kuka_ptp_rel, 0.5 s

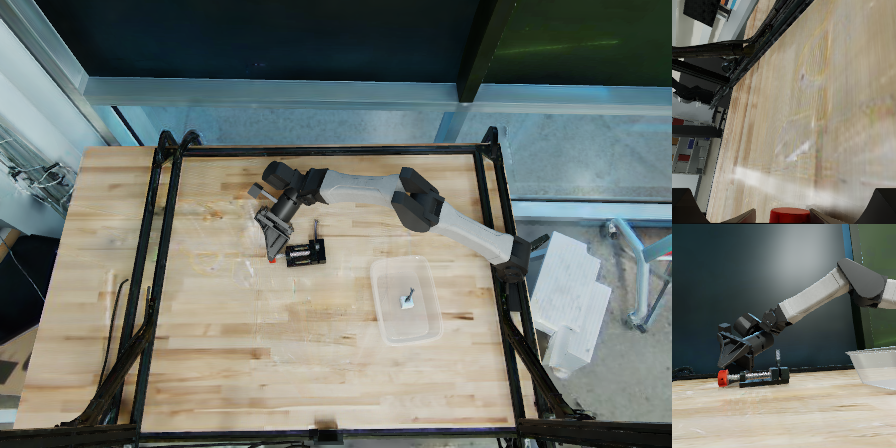R joints -19 159 135 -25 -60 21, 599 -47 30, 60 70 -38, 10 -54 -84, 45. Camera 445 322 1072, -1 -40 -92, -100 1 0

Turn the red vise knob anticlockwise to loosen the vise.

PTP_REL {A1 0.56, A2 -0.04, A3 6.61, A4 -11.49, A5 6.30, A6 -10.73}
GRIP(48.6)
